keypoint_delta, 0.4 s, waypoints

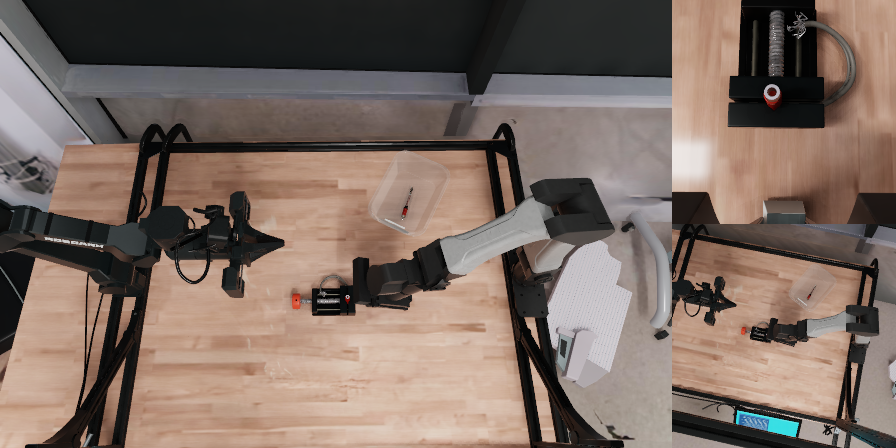R 126 1049 264, -42 91 1, -1 -1 100, 27. Camera 1068, 0 92 40, 100 0 0

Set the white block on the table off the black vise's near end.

R499500500501500480501500520
